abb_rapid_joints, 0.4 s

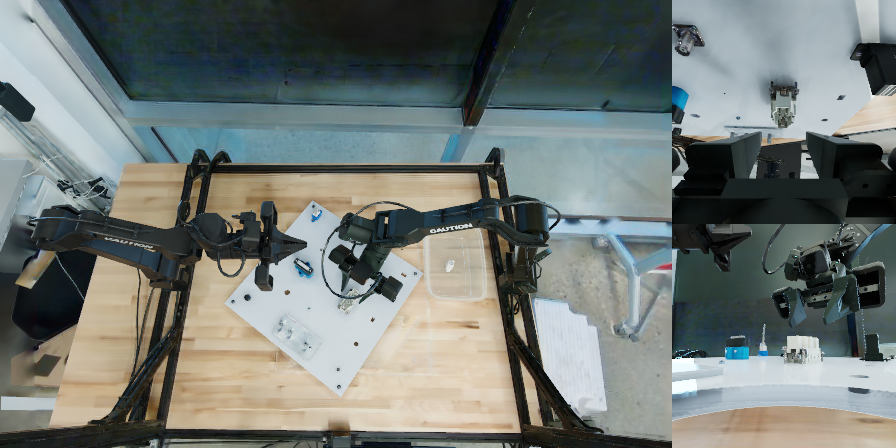R joints -7 108 71 -28 -39 -56, 431 53 90, 41 59 -70, -83 55 -2, 48. Camera 454 298 1027, 2 -42 -91, -100 -2 -2
MoveAbsJ [-7.5,108.4,71.3,-27.7,-39.4,-55.6], vmax, fine, tool0;
g_MoveTo 48.3;

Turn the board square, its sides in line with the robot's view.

MoveAbsJ [-7.3,108.8,70.0,-24.6,-40.1,-52.4], vmax, fine, tool0;
g_MoveTo 48.7;
